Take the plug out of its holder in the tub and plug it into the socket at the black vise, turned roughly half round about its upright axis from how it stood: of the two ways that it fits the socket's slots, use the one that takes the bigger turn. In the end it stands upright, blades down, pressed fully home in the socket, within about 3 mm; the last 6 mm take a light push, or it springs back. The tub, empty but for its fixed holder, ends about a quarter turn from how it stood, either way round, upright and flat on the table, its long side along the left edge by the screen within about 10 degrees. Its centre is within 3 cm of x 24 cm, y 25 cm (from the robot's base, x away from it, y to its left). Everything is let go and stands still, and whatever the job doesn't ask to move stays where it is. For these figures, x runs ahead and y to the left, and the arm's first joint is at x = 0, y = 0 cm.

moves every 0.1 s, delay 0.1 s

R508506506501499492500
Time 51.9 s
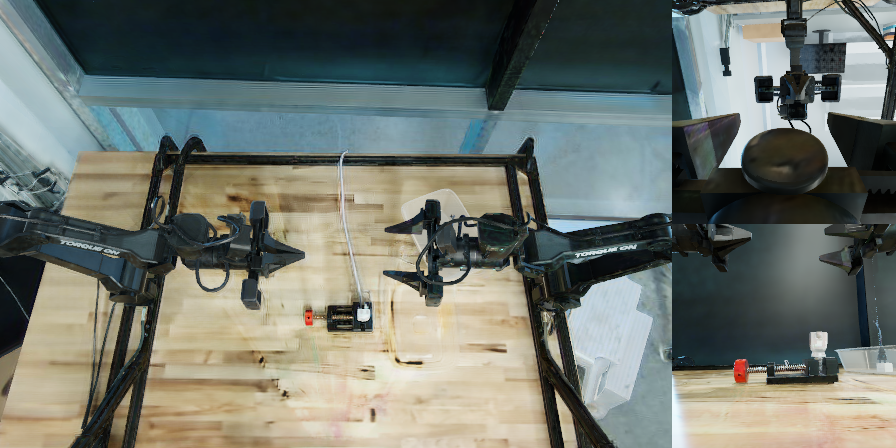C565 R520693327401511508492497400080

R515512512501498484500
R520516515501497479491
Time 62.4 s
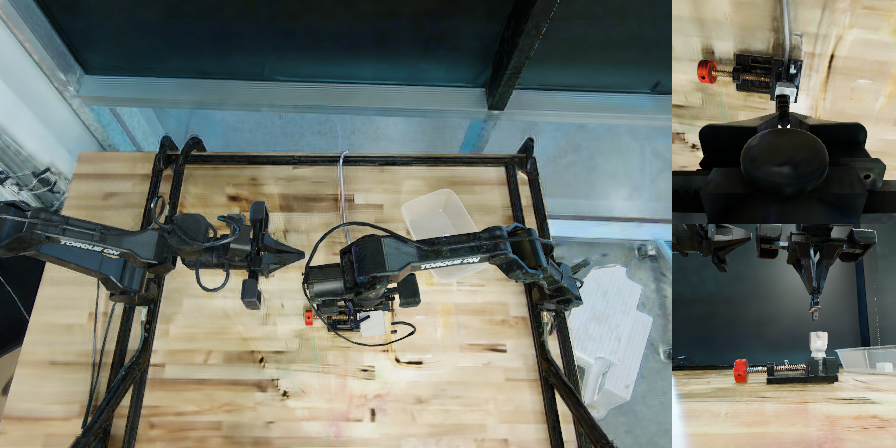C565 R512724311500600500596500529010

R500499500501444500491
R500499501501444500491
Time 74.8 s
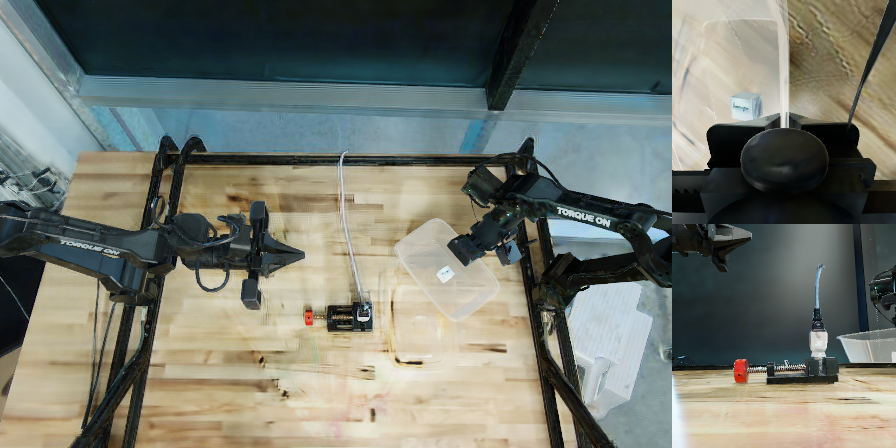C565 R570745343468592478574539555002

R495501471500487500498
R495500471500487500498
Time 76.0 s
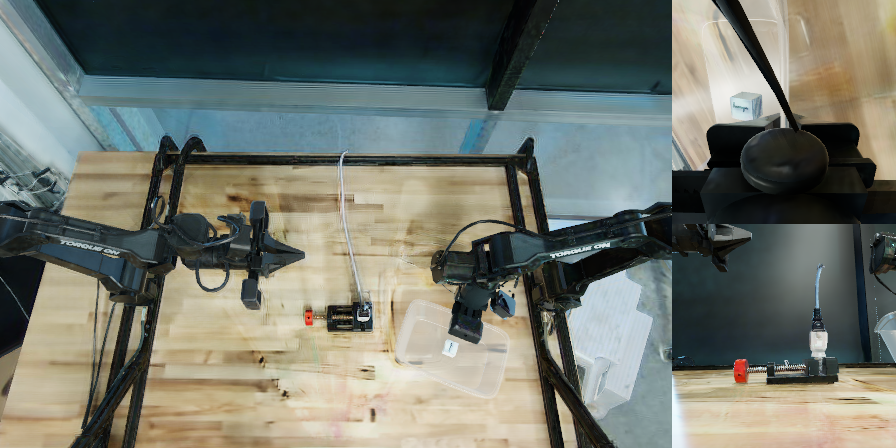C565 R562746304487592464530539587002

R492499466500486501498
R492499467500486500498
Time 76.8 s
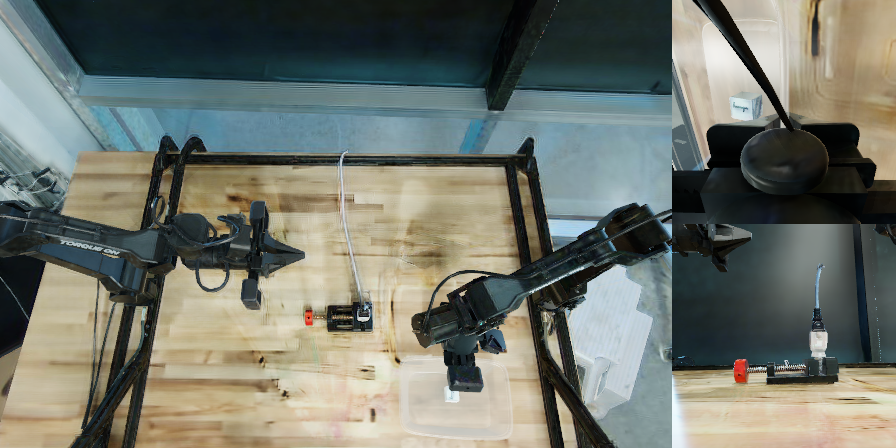C565 R556746281499592462501538592002

R495501484500494501498
R497501490500495500498
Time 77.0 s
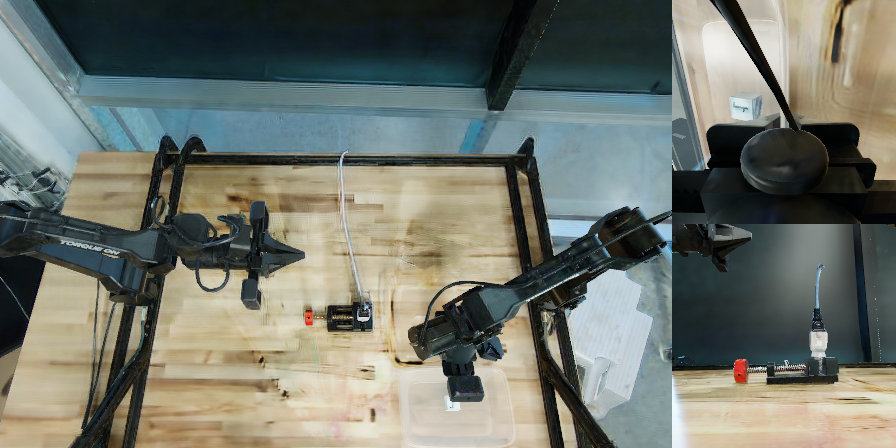C565 R555747278500592462497538592002

R499504494
R499506497
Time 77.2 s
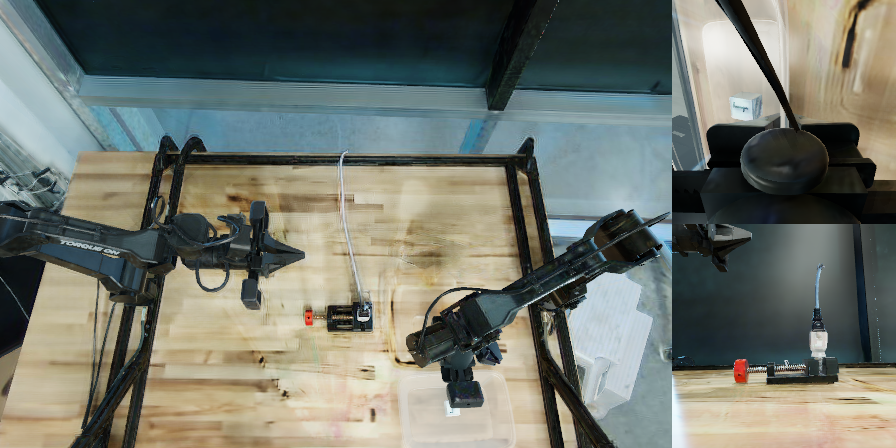C565 R555747277501592462495538592002

R500507498
R500506498
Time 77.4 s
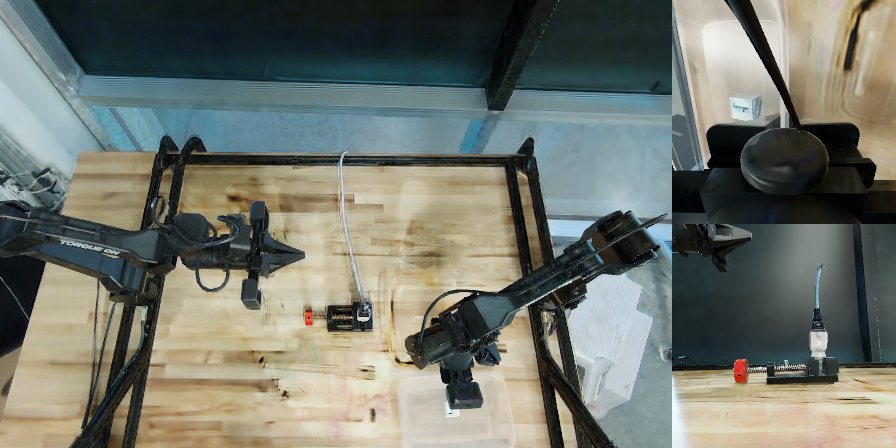C565 R555748277501592462495538592002

R501506498
R500506498
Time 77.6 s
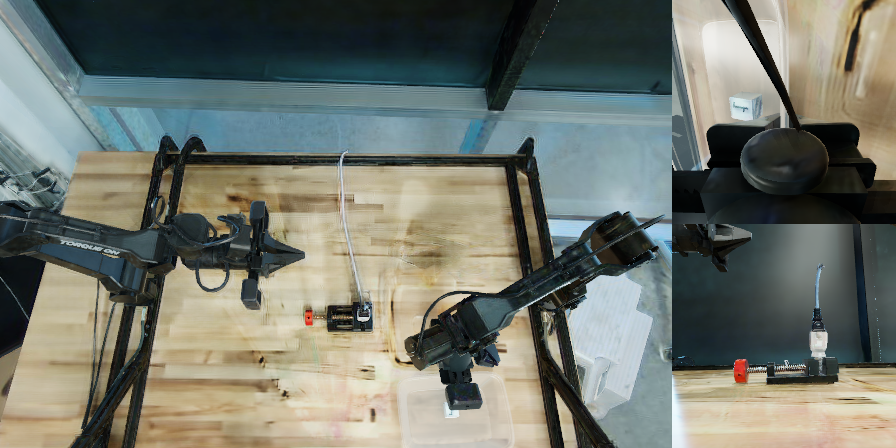C565 R555750276501592462495538592002

R500506499
R500503499
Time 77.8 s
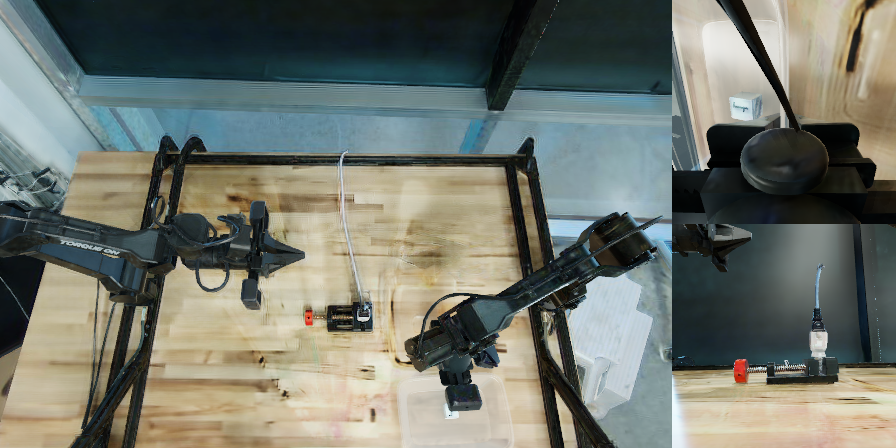C565 R555751276501592462495538592002

hold
hold
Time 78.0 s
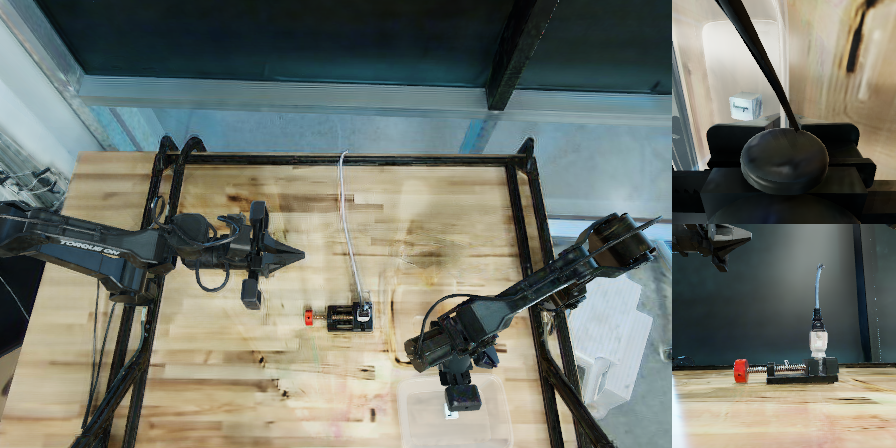C565 R555751276501592462495538592002

hold
R500500499500500500518
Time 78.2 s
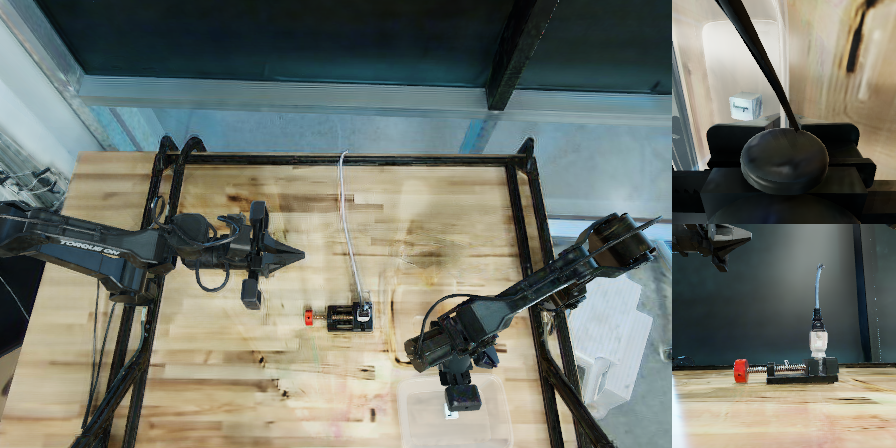C565 R555751276501592462495538592002

R500500500500500500518
R500500500500500500515
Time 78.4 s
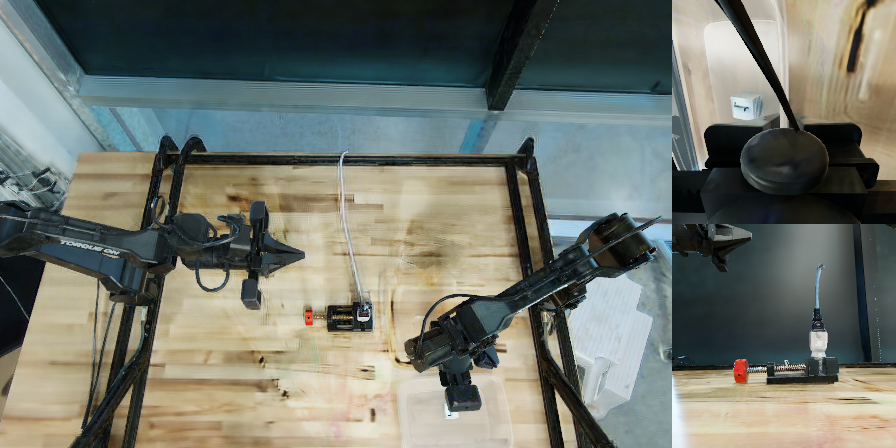C565 R555751276501592462495538592011

hold
hold
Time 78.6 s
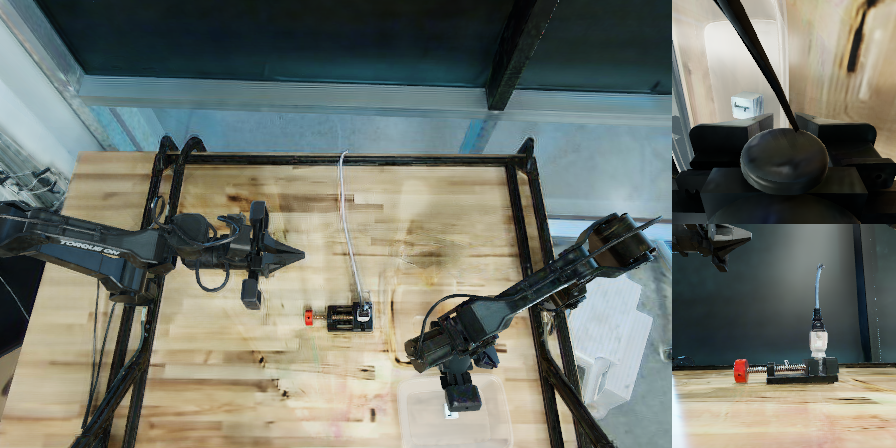C565 R555751276501592462495539592019

hold
hold
R500491504500500500515
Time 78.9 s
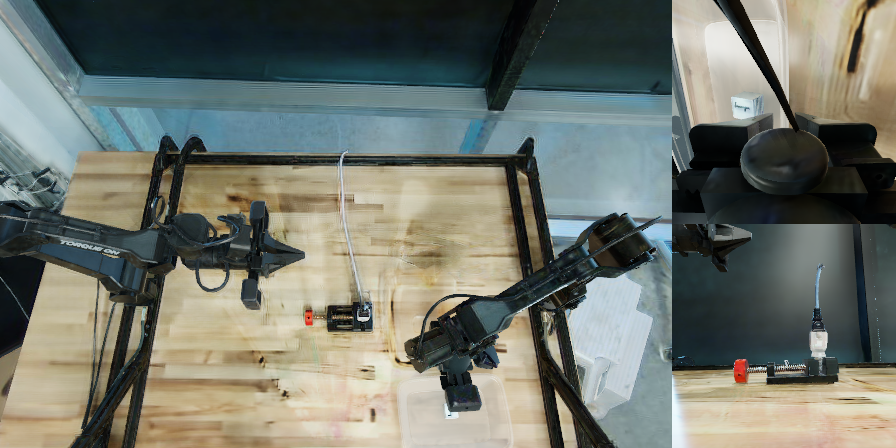C565 R555751276501592461495539592019

R500482508500500500515
R500472511500500500510
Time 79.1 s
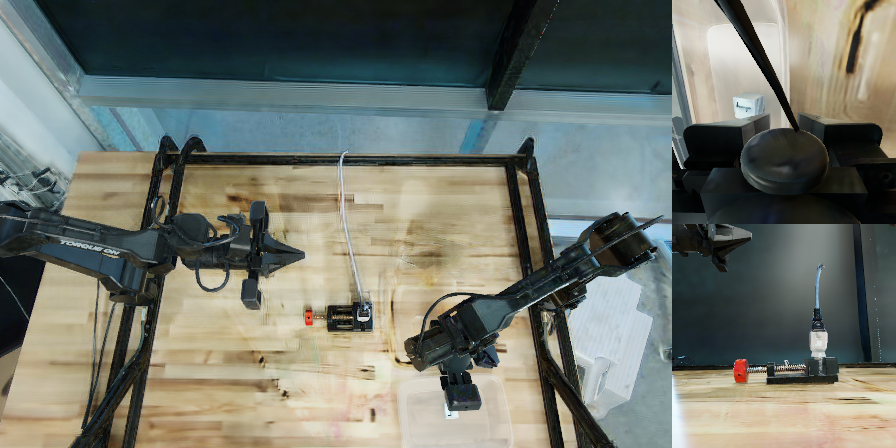C565 R555749277501592461495539592029

R501468513
R500469512
